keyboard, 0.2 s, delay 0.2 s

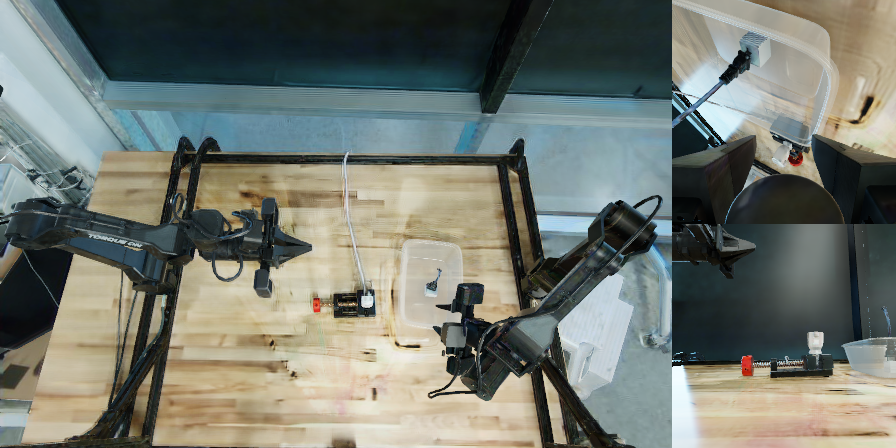R 224 940 203, -54 71 46, -11 49 -87, 45. Camera 1040, 0 91 41, 100 0 0

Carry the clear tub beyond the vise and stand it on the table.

> a3 f2 s5
